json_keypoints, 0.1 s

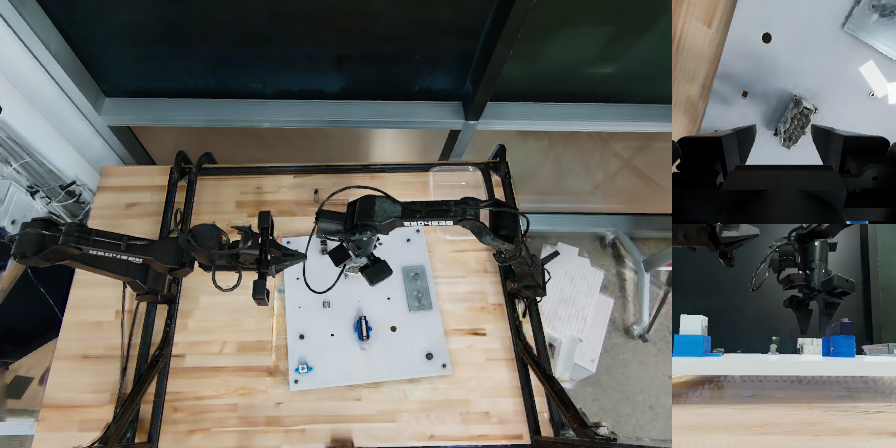R 419 -57 87, 6 3 -100, -51 86 -1, 59. Camera 479 293 1059, -1 -42 -91, -100 1 0
{"arm": {"points": [411.9, -60.4, 206.7, 439.2, -91.0, 87.2, 398.6, -23.2, 86.7]}}

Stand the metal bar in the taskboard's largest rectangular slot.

{"arm": {"points": [396.7, -109.4, 227.4, 434.1, -140.3, 110.6, 409.1, -63.9, 110.0]}}
